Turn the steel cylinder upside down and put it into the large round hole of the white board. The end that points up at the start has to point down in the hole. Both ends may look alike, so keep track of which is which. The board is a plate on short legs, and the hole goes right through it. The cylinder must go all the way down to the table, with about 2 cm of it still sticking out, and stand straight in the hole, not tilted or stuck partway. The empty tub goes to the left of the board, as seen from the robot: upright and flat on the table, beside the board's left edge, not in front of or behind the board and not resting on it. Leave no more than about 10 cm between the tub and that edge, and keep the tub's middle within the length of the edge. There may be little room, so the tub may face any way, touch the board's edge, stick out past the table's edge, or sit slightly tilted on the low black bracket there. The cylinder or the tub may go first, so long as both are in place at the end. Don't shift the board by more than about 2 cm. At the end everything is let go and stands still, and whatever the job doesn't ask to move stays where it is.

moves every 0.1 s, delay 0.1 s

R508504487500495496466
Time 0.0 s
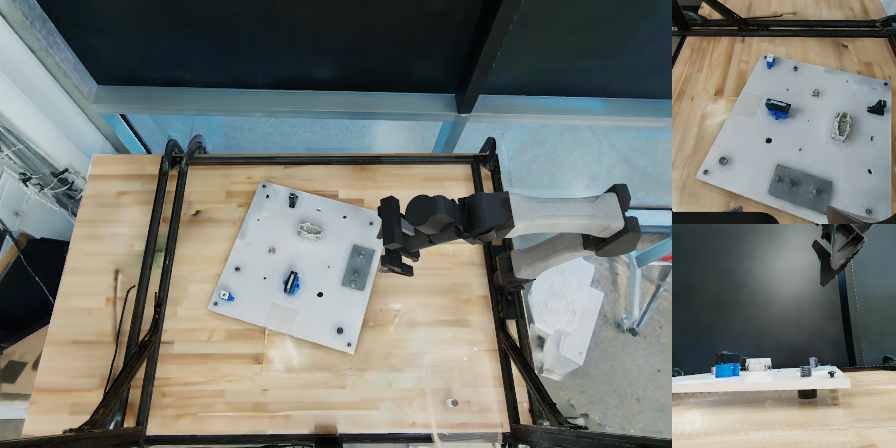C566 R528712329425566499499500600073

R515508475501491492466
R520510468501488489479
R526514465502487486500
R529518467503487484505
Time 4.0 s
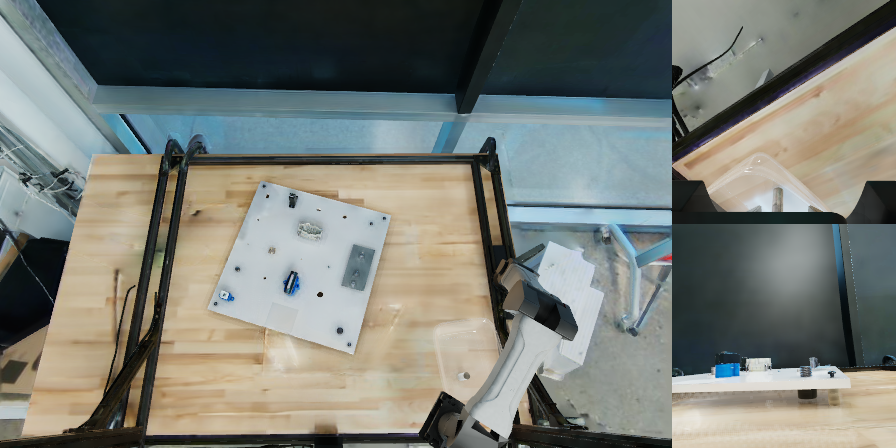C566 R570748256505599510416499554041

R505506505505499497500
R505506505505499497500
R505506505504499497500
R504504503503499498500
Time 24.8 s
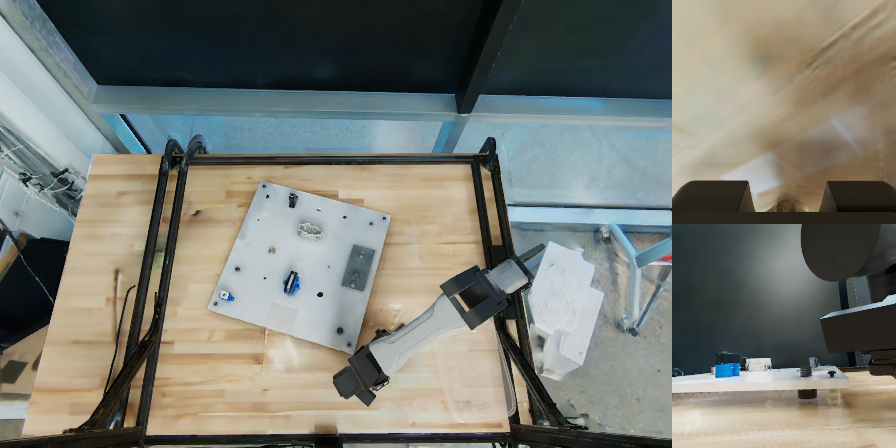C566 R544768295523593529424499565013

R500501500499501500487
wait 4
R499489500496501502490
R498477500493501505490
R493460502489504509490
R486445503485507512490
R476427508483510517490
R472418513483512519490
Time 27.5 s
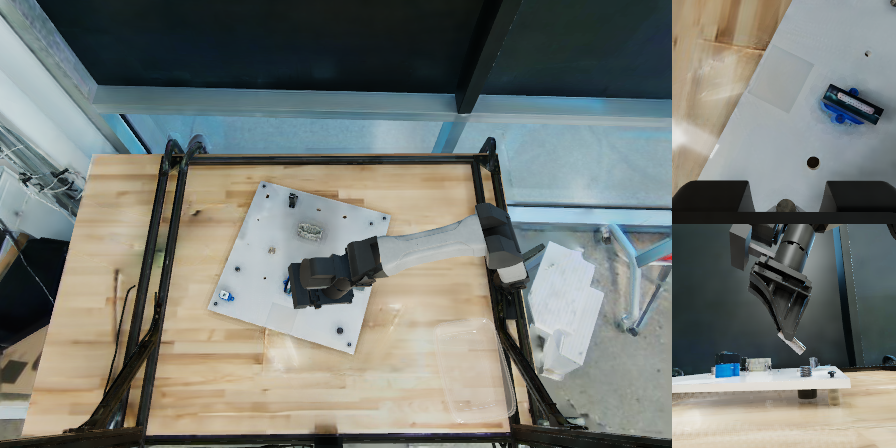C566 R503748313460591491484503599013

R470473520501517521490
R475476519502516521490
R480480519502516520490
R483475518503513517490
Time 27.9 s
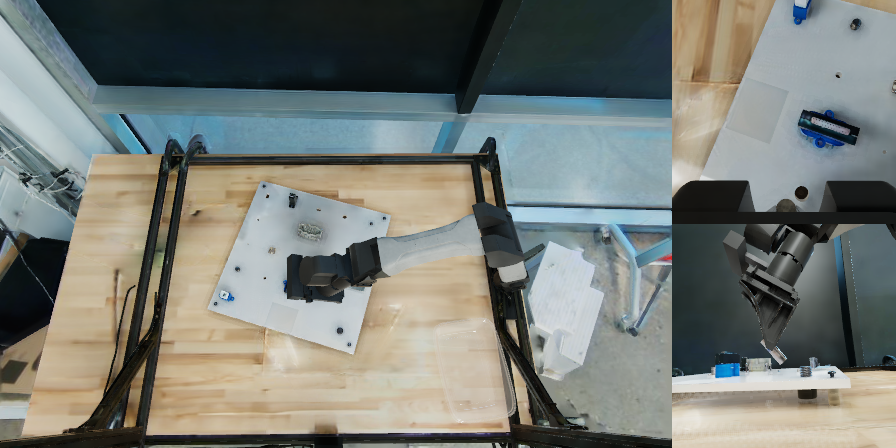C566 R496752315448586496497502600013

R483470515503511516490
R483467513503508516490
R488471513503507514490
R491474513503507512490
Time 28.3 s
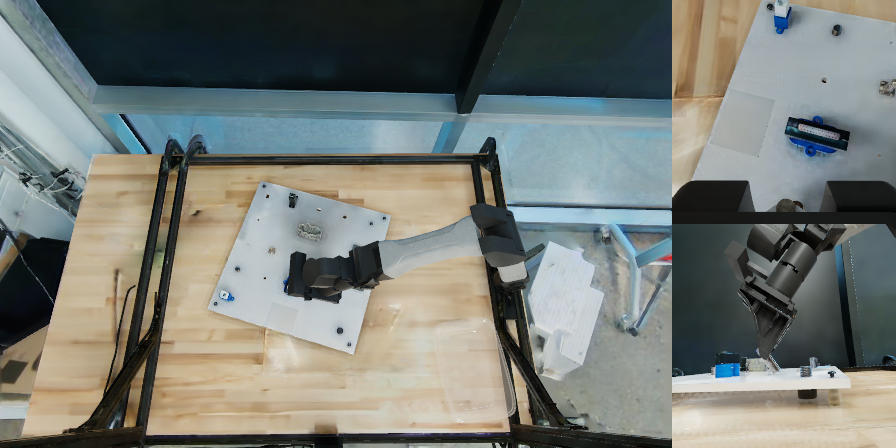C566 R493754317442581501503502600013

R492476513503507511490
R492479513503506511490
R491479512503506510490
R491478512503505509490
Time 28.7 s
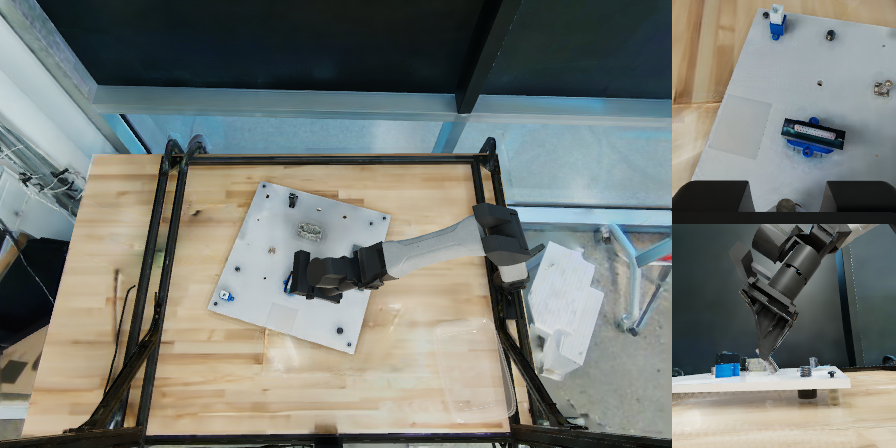C566 R493754317438579501505502600013

R492479512504505507490
R492479512504505507490
R492479512504505507490
R492478512504504507490
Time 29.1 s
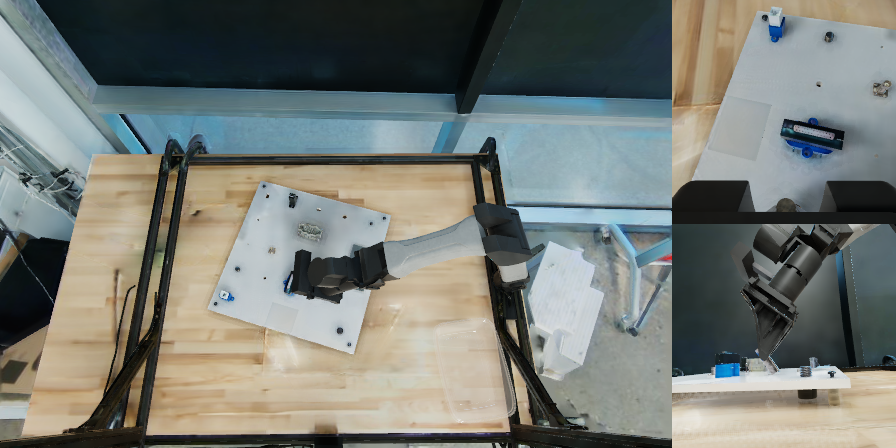C566 R493754317438578502506503600013

R492479512504504507490
R492479510503503507490
R495481507502502505490
R500488503
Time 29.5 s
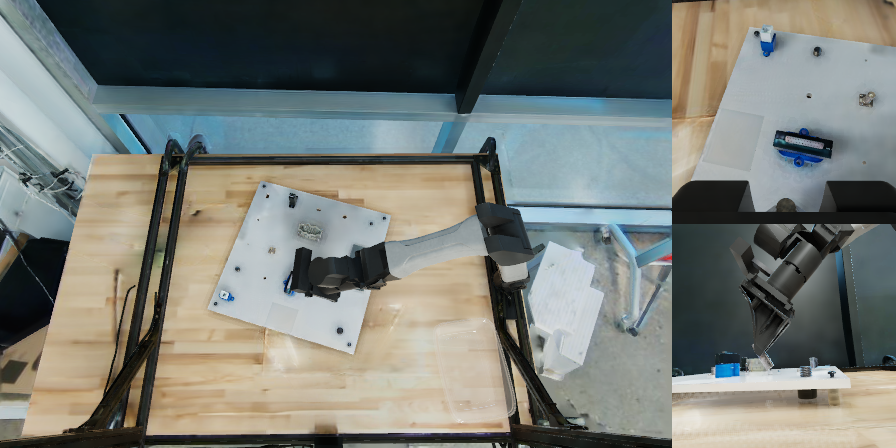C566 R491751319433574507510500600013

R503497501
R504503499499499497490
R504504499499499497490
R504504498499499497490
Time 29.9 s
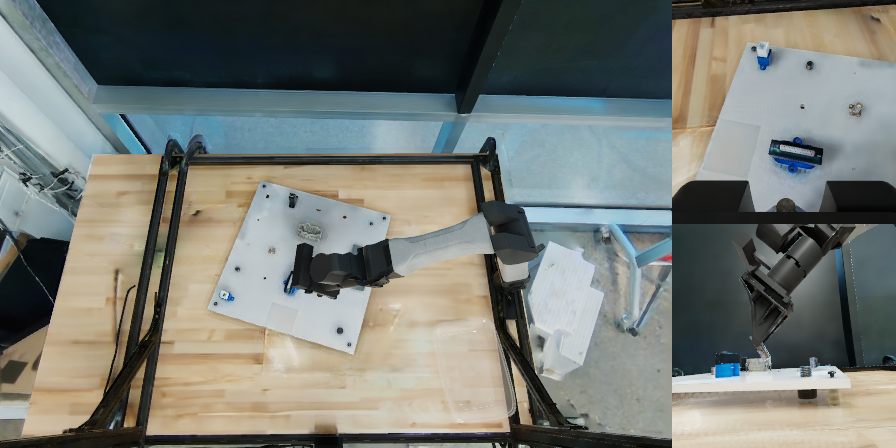C566 R490748320431572508511499599013

R503504498499498497490
R502503497
R500502498
R499501498
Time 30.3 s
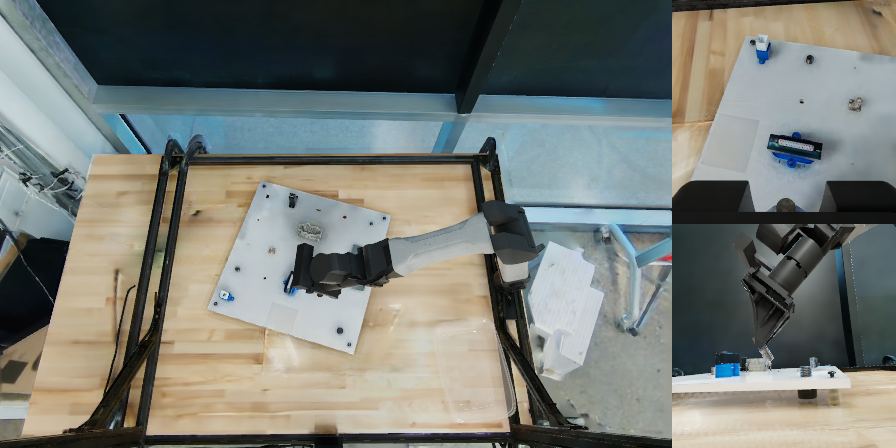C566 R491749320433574508510499599013

R499501498
R499502499
R499502500
R499502500
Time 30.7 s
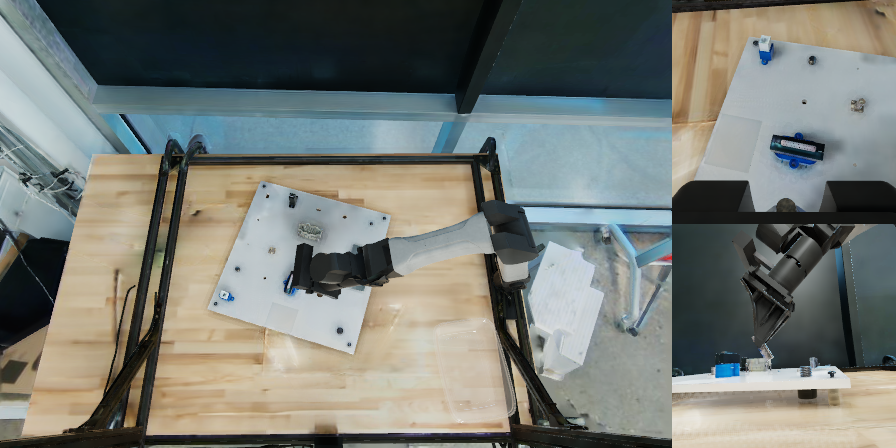C566 R491748320433574507509500600013

R500503500
R500504500
R500504500
R501508500
R501512499
R501515499
R501517499
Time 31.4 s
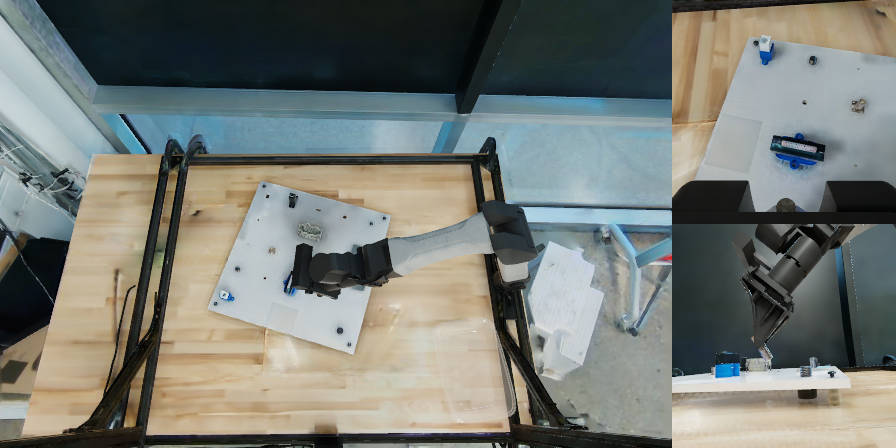C566 R491749320433574507509500600013

R502516499
R503516499
R502514499
R501514499
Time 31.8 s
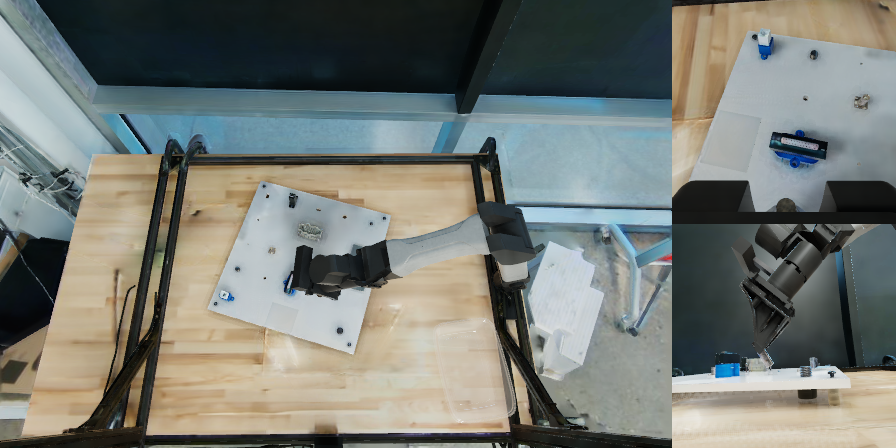C566 R491751320433574507509499600013

R501514499
R502515499
R503515499
R502512499
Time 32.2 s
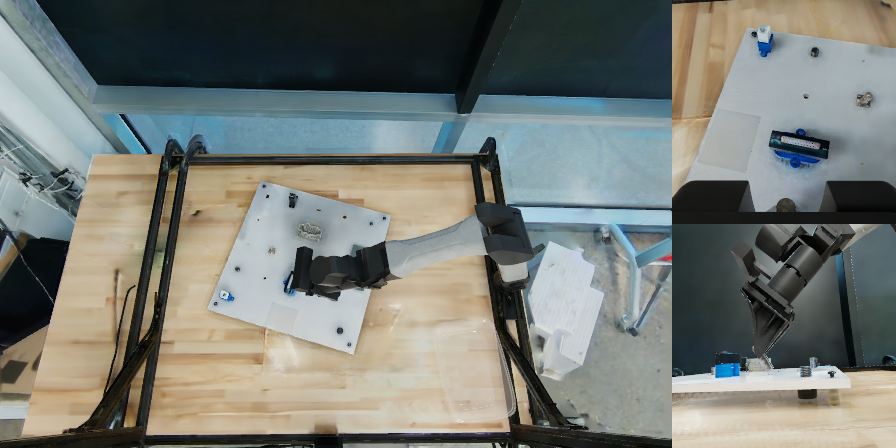C566 R491753320433574507509499600013

R502510499
R502508499
R502508499
R502508499
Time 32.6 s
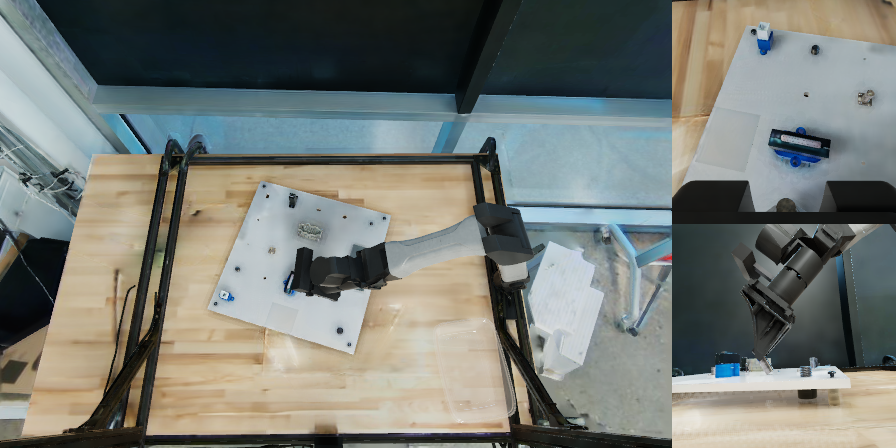C566 R491754320433574507509500600013

R502507499
R503505499
R503505500
R503504500
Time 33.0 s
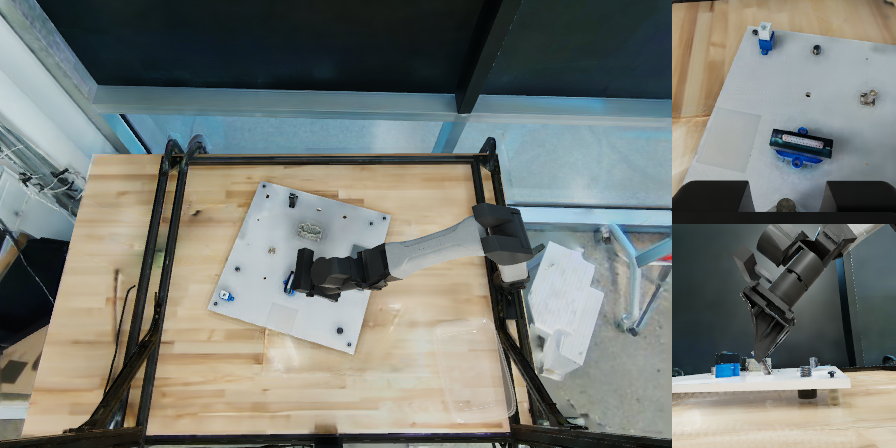C566 R491755319432573506509500600013

R503504500
R504504501
R503504501
R503504501
R503504501
R503503501
R503503501
R503503501
R502502501501501502490
R501500500501501505490
R502500500501501508490
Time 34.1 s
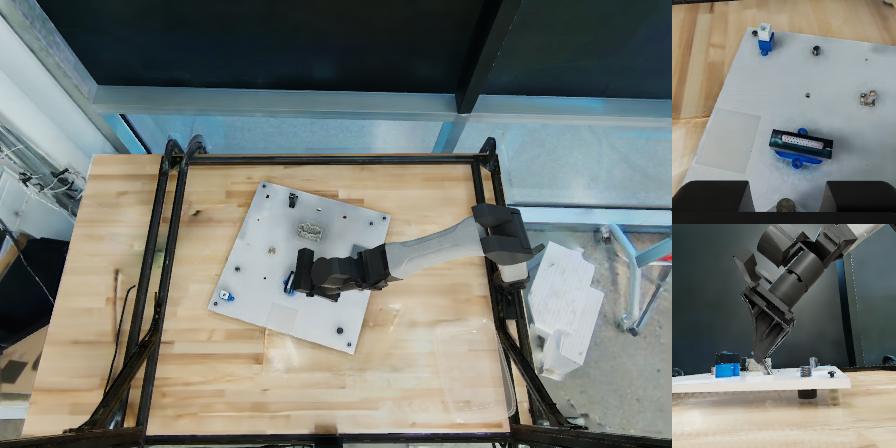C566 R491755320431572506509500600013

R503499499501500509490
R504499499501500510490
R504498499502500510490
R504499499502500510490
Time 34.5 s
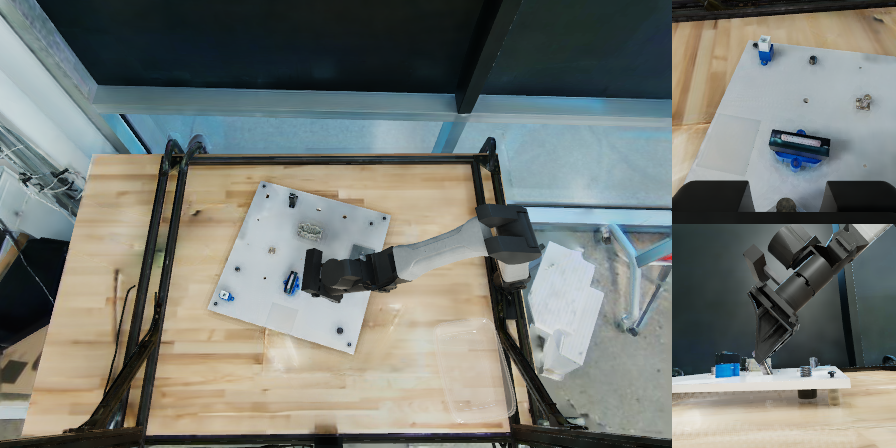C566 R491755320424565507510501599013

R504499499502500510490
R505499499502499510490
R505499499502499510490
R505499499502499510490
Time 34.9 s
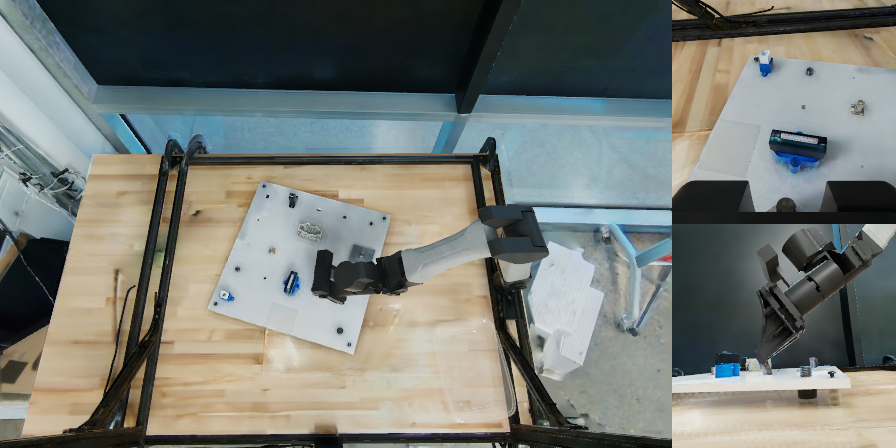C566 R492755320417556509511501599013

R505499499502499509490
R505499499502499509490
R505498499502499509490
R505498499502499510490
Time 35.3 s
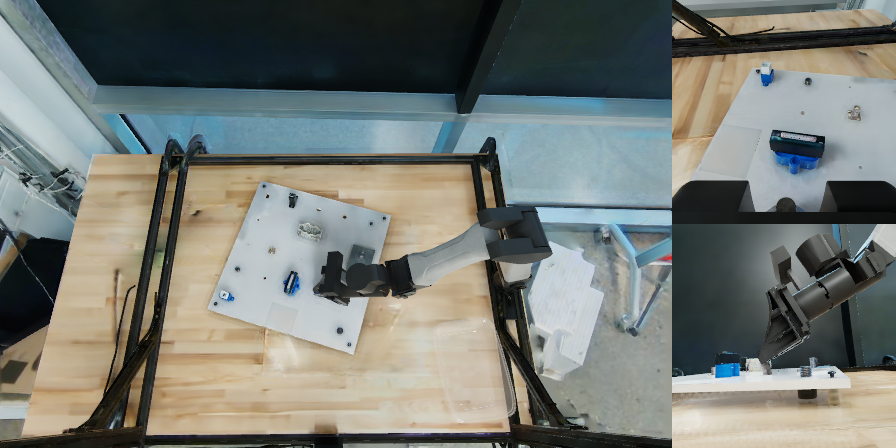C566 R492755319412546509511501599013

R505498499502499510490
R505499499503499510490
R505499499503499509490
R504502499503499507490
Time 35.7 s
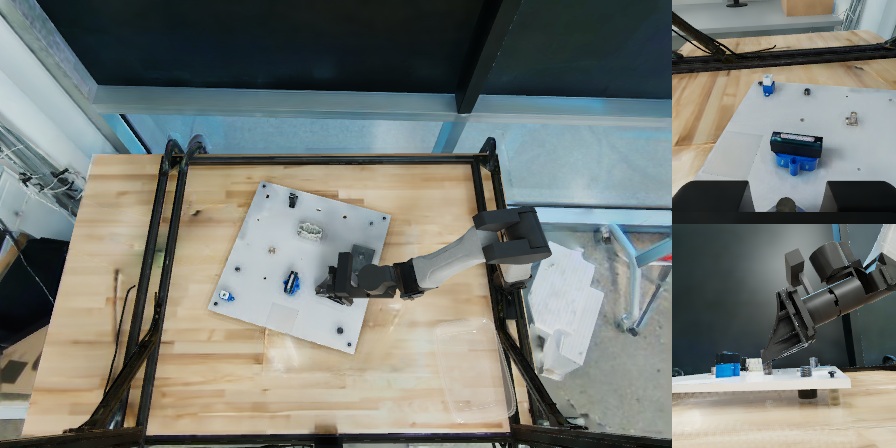C566 R493754319407536509511502599013

R503505499503499505490
R502507499503500502490
R502507499
R501505499
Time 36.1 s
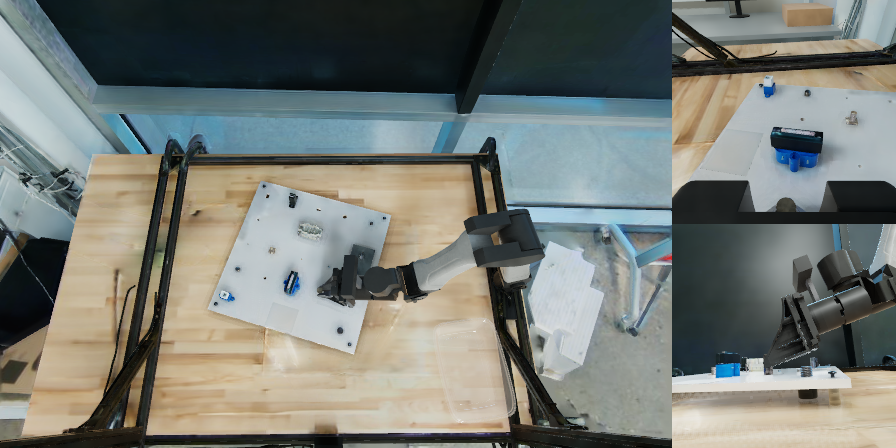C566 R494757319406532509510501599013

hold
hold
R500498499
R500498499
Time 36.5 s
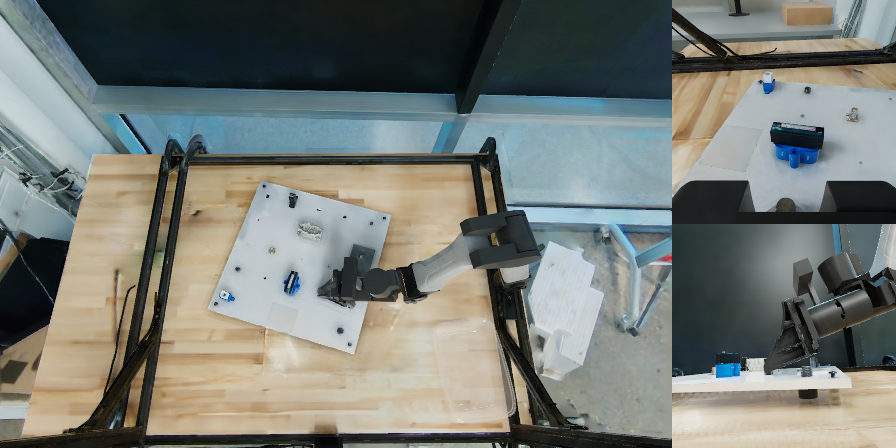C566 R494758319406532510510500599013

R500498499
R500498499
R500498499
R500498499
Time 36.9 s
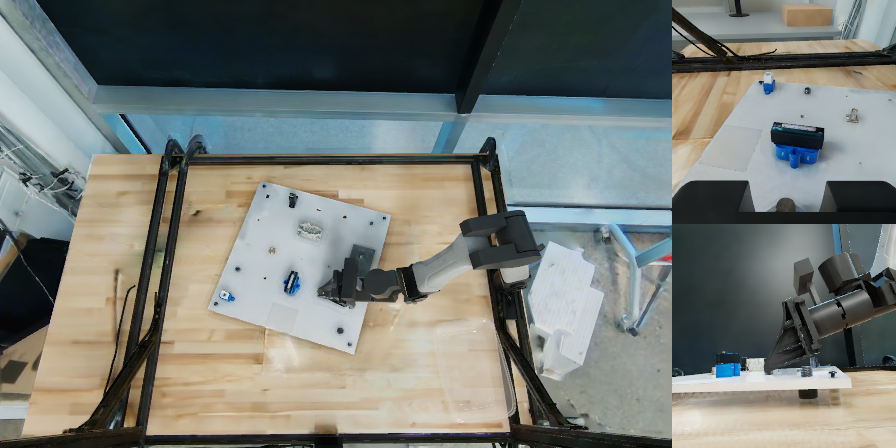C566 R494758319406531510510499599013

hold
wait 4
R500498499500499500532
R500498499500499500532
R500499499500499500529
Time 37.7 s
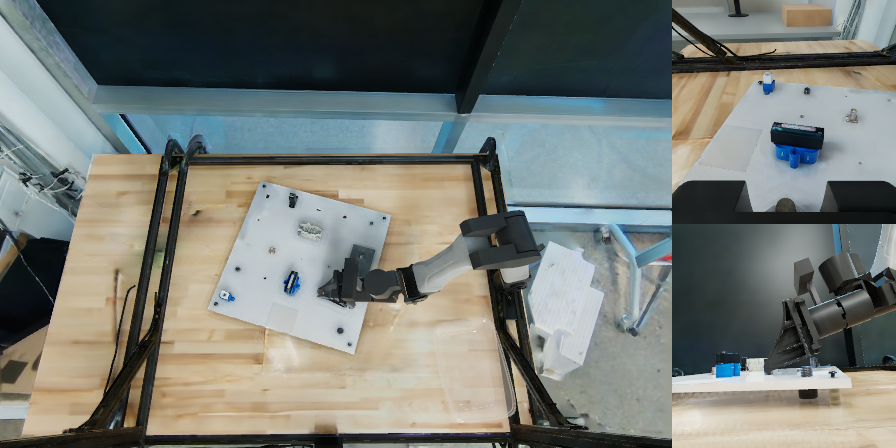C566 R494758319405531510510499599025

R499498501499500500508
R496495501
R496495501
R497495500
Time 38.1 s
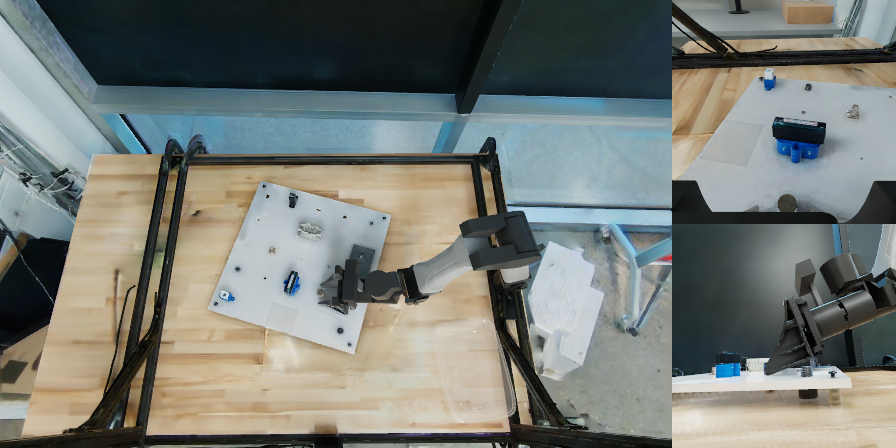C566 R495759319406532510510499599045

R497495499
R497495499
R500476499499497500500
R503457499498493499500
R510447494497487497500
R515446490496482497500
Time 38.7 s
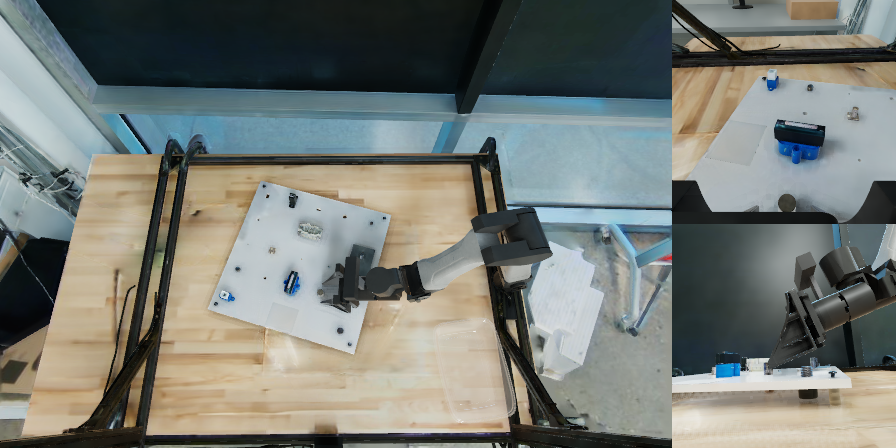C566 R497753319406534507507500600045

R524467483497477493500
R532490478498474487500
R536505475499472484500
R536506474499471485500
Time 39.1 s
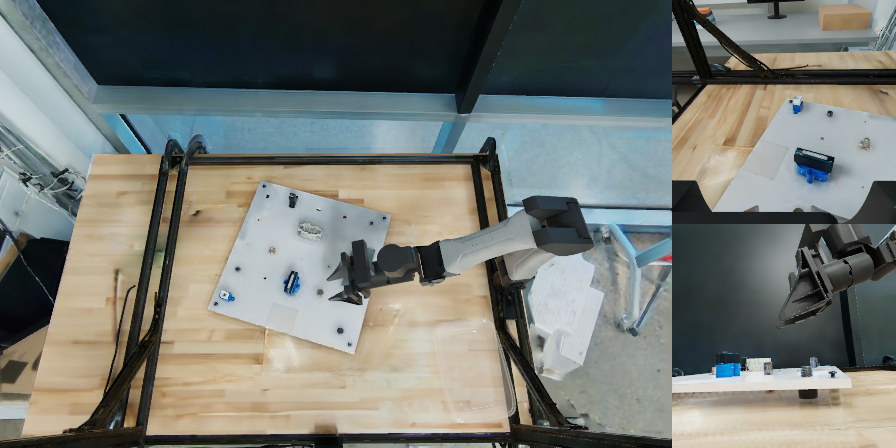C566 R502739315408536487488505599045

R536501474499471487500
R534496475499471489500
R534494475500471490500
R534495476500471491500
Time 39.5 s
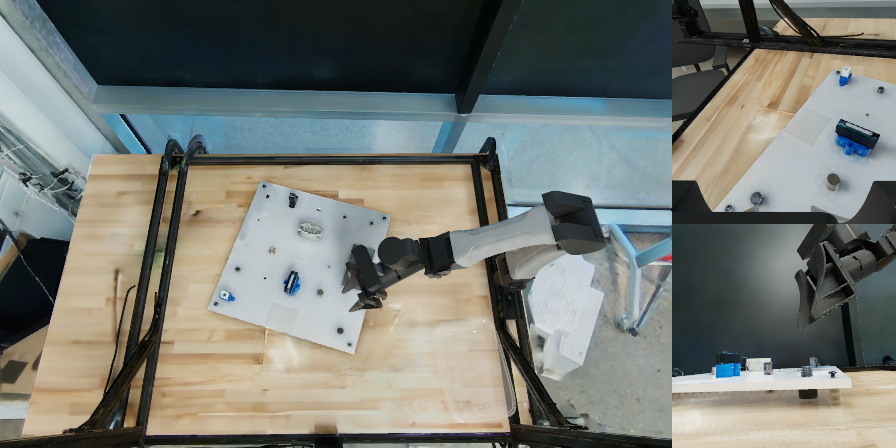C566 R512740309421549464464511593045

R536498476501471491500
R537499477501471491500
R537499478502471491500
R536497478502471491500
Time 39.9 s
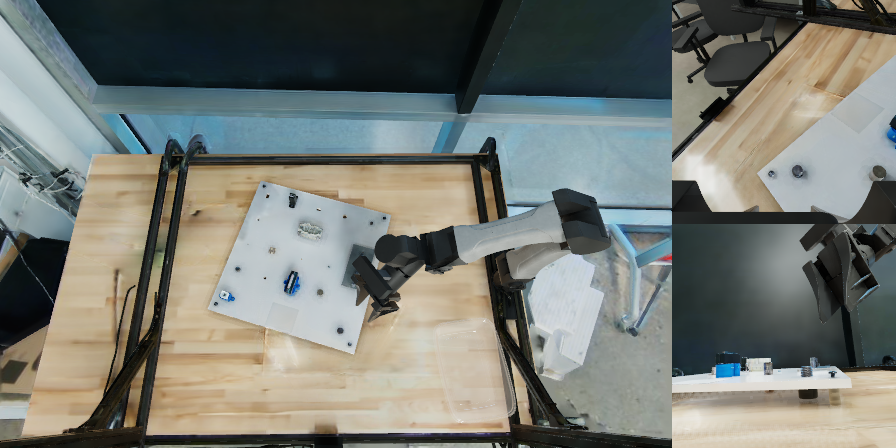C566 R522740302438557445443516581045

R536497478503471492500
R537500477503471491500
R538506476504470490500
R539510477504470489500
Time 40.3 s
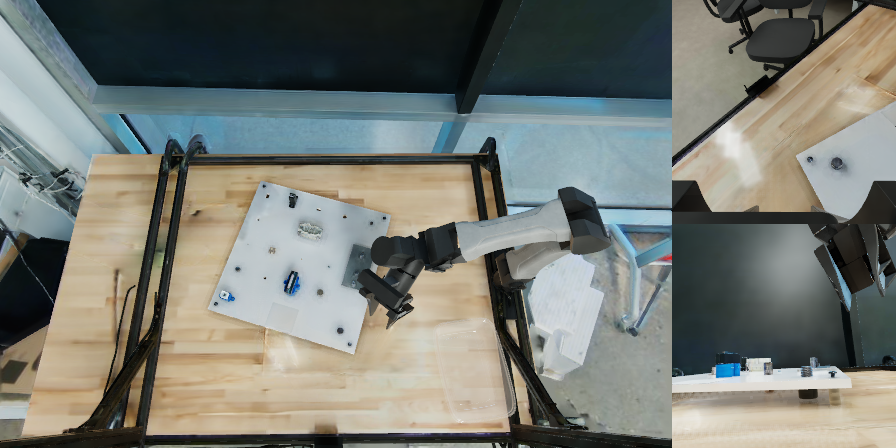C566 R531737296458562434426519564045

R539510479505471490500
R538508480505471491500
R537507481506471492500
R535507481506472493500
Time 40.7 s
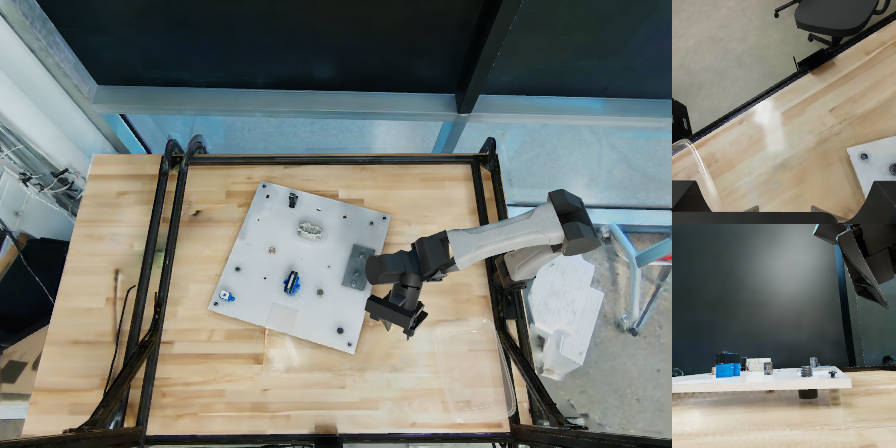C566 R542738290485569429413525543045

R535509482506472493500
R535511483506472494500
R531514485506473495500
R527516488506476496500
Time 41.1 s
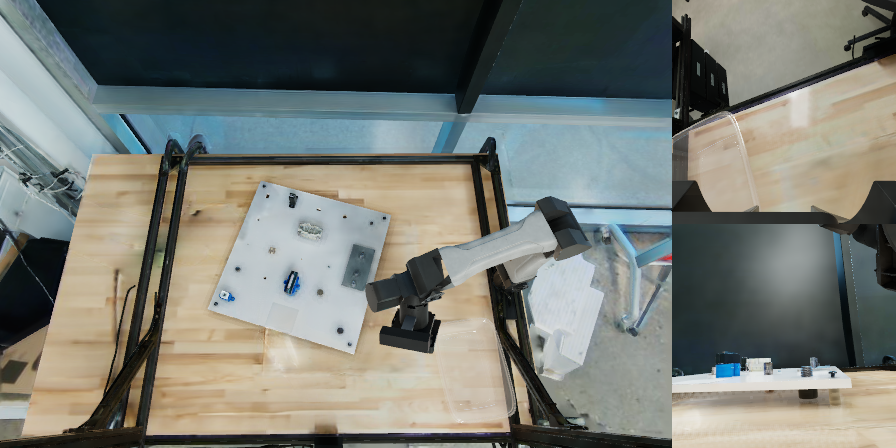C566 R553740283510573433407530519045

R520515491506480498500
R513516494505484500500
R507515495505487501500
R503515496504489502500
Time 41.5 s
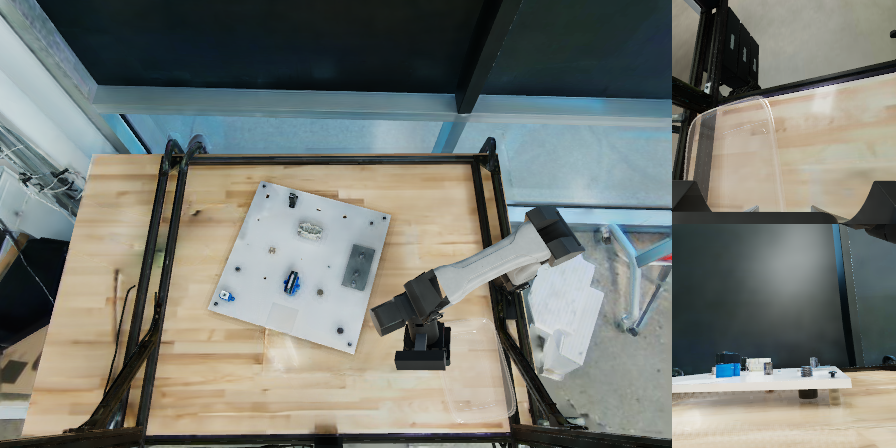C566 R561743280527575439407535503045

R501514496503491502500
R500513496503492502500
R500513496503492502500
R500513496503492502500
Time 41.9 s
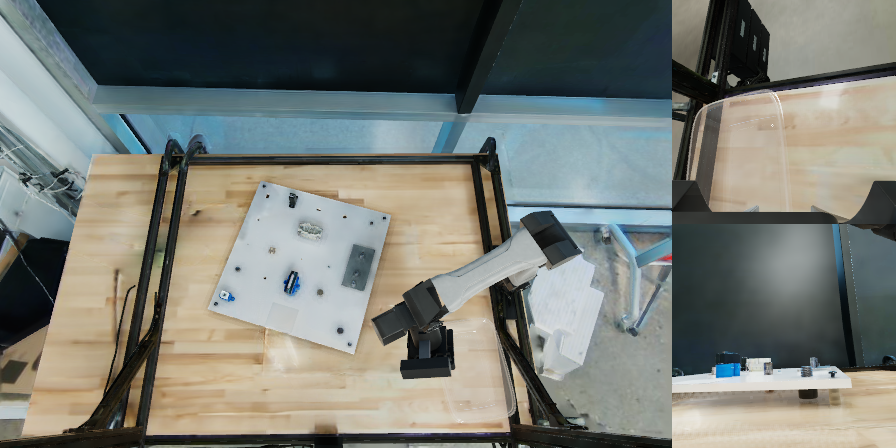C566 R564745279532576443407537496045

R499513496503493503500
R497510496502495503500
R495509497501496503500
R494508498501497503500
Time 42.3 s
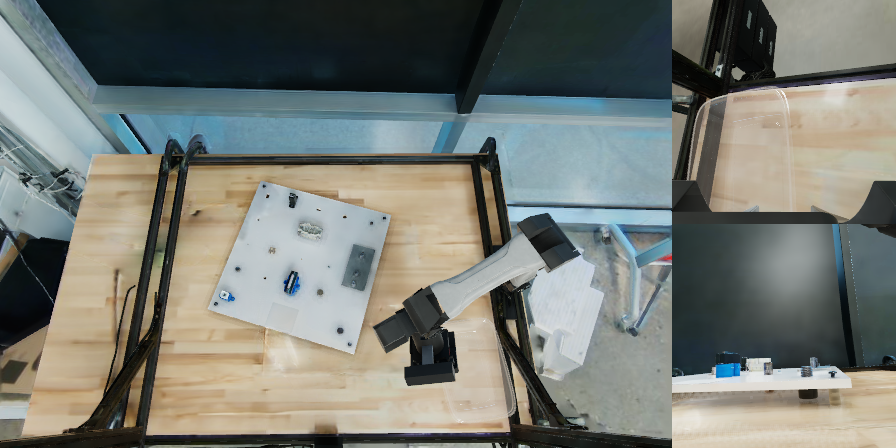C566 R565747278535576446407537493045

R494508498501497503500
R494508498501497503500
R494508498501498503500
R494506498501498503500
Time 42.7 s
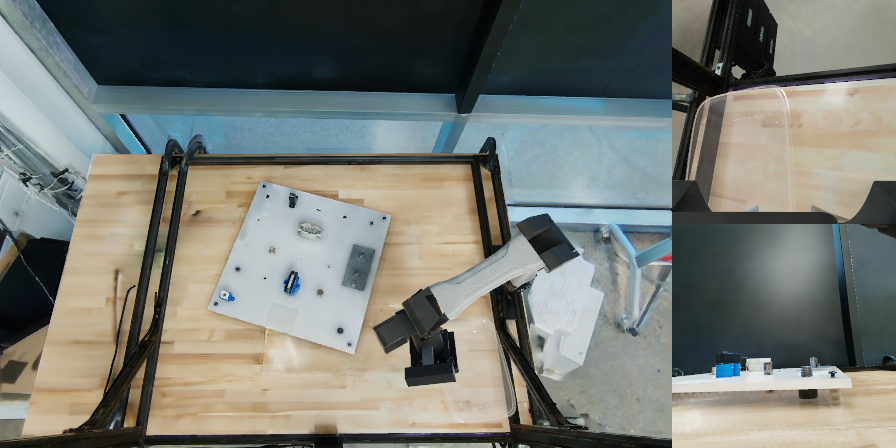C566 R565747278536577447408537492045

R494504498500499503500
R495502498
R496501498
R498500498
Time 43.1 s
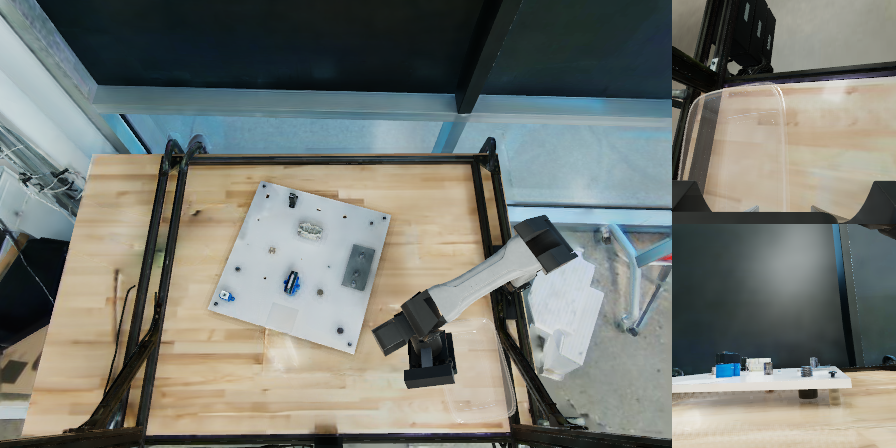C566 R564749278535578448407535491045

hold
hold
hold
hold
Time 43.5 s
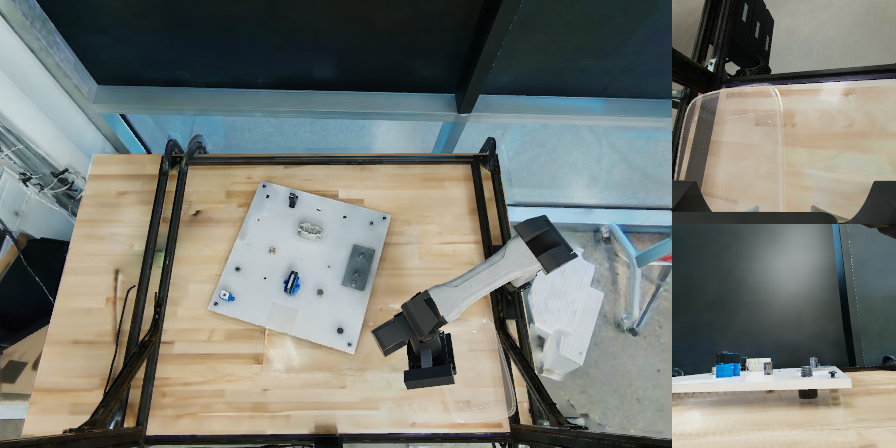C566 R564749278534578448407534490045

R505508494
R508515490500499499500
R509517489
R511520491501500497489
R509518493501502498489
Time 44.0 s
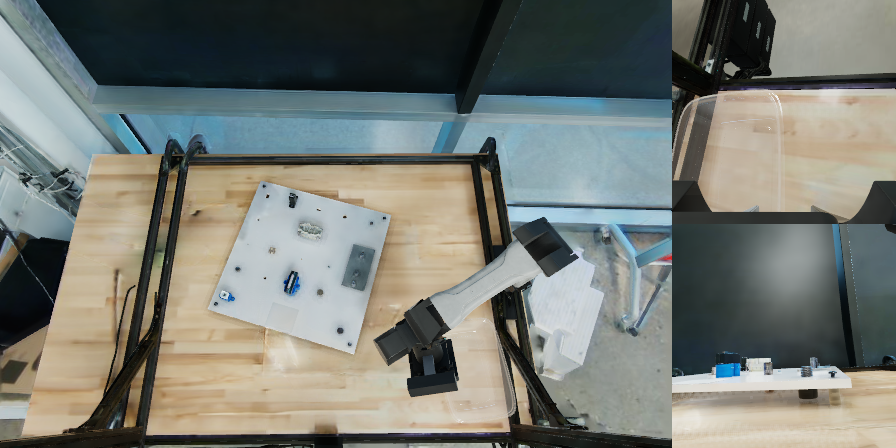C566 R565751274534578448406533488041

R509516494
R508512497
R506510498
R506510498
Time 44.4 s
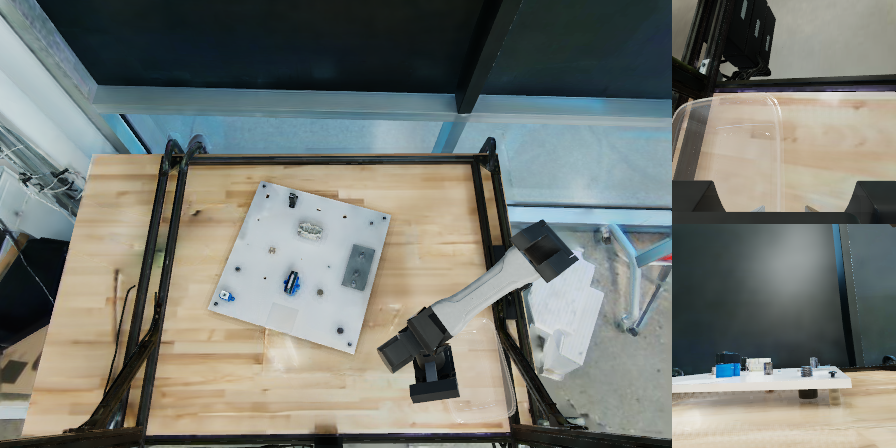C566 R566755272534578448406533488035

R508511498
R510512498501501497500
R509512499501501497500
R508510500501501497500
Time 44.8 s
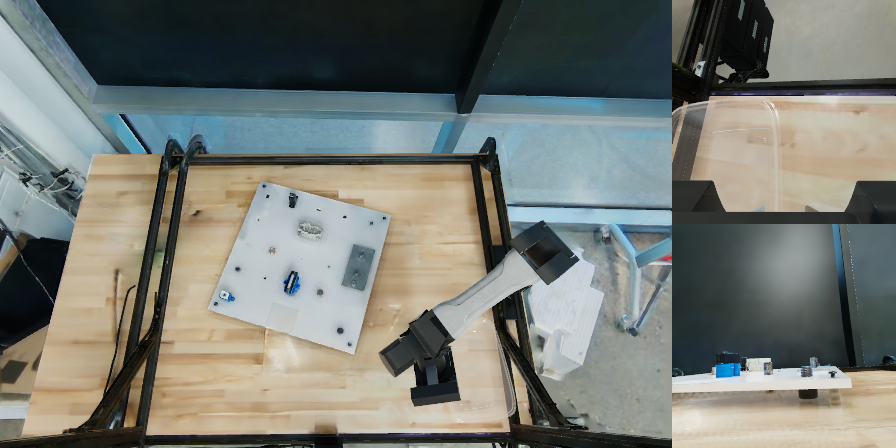C566 R567757270534578447406532488035

R507508502501502497465
R507506503501502497465
R507505503502501497480
R506505503501501497495
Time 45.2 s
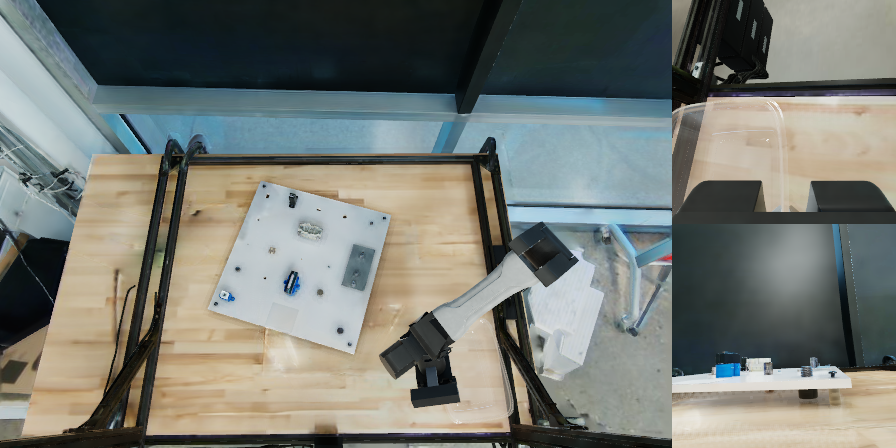C566 R567758270534578447406533489005

R506505503501501498495
R506505503501500498495
R505505503
R505505504
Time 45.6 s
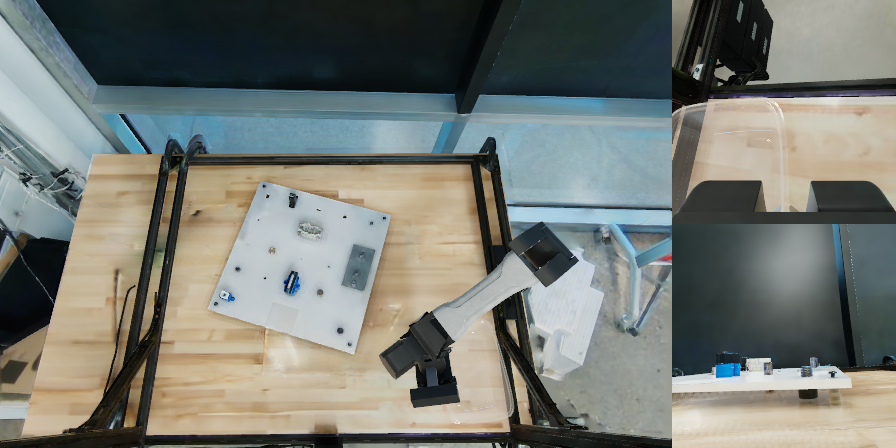C566 R567758269534578447406533489005

R505505504
R505505504
R505505504
R505505504
R505505504
R505505504
R505504504
R505505504
R505505504
R505504504
R505505504
R495485505502503498495
R484466505502506498495
R474449506502509498495
R465437506501512499495
